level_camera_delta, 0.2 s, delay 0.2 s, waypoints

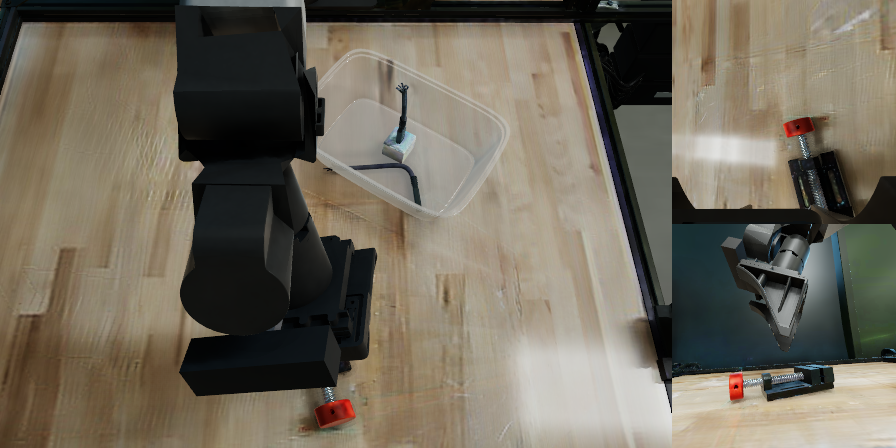R 2 502 167, 28 88 -39, -95 30 0, 50. Camera 584, 0 89 45, 100 0 0

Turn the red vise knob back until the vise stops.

R489515440477482479504
